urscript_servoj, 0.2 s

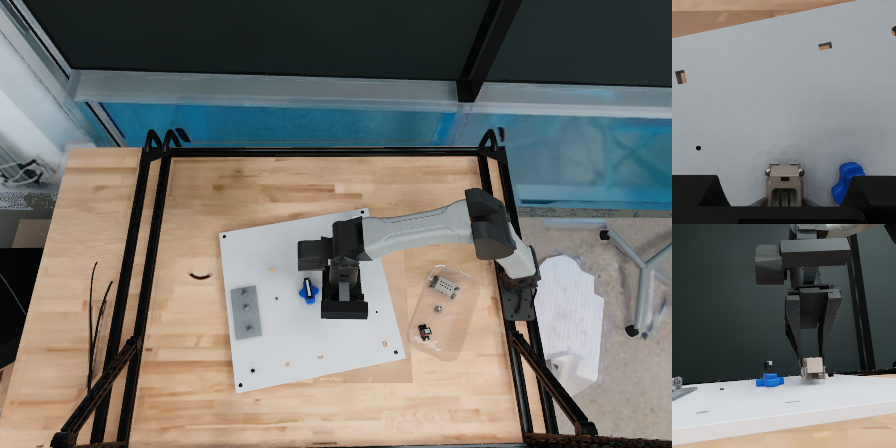R joints 2 124 104 -67 -20 -87, 425 34 67, 2 34 -94, 100 -1 2, 30. Camera 462 314 1072, -2 -40 -92, -100 1 2
servoj([0.0417, 2.1691, 1.8079, -1.1684, -0.3453, -1.5114])
rq_move(153)

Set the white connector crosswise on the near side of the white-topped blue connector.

servoj([0.0456, 2.1767, 1.8071, -1.1880, -0.3385, -1.5094])
rq_move(254)
